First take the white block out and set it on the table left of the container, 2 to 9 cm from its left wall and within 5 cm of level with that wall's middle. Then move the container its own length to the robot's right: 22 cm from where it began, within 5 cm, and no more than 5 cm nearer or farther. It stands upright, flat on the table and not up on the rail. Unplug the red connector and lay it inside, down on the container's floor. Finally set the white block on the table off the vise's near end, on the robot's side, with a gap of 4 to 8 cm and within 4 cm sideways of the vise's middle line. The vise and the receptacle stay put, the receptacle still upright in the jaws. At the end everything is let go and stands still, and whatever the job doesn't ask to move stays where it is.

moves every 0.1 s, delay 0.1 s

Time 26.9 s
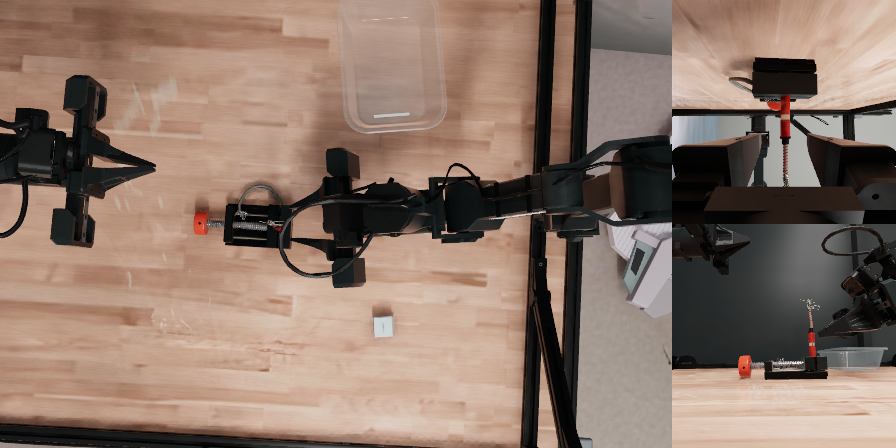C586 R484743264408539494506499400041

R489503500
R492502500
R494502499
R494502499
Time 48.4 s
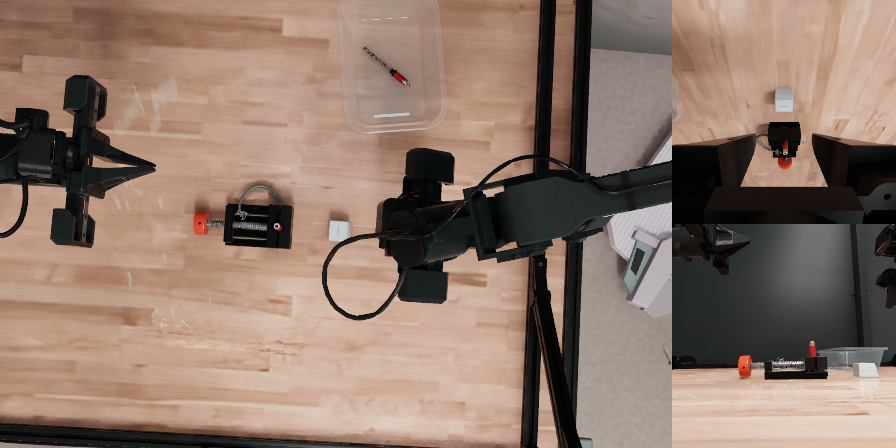C586 R519729262450587502493499400051

hold
hold
hold
hold
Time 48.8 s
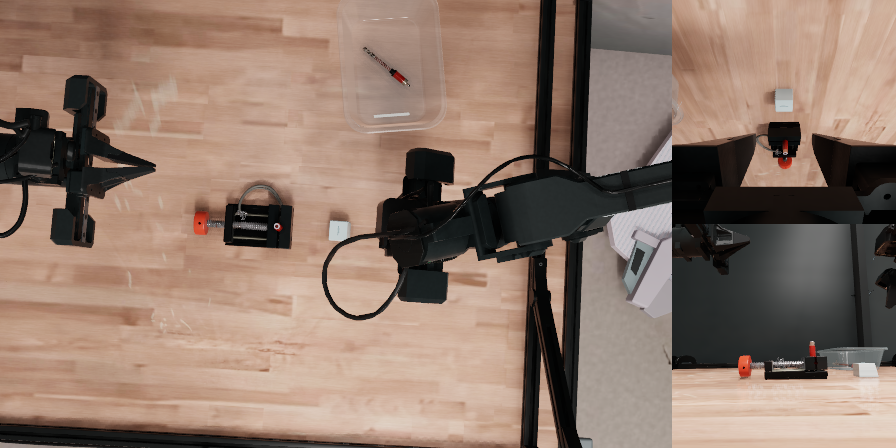C586 R519729262450587502493499400051

done
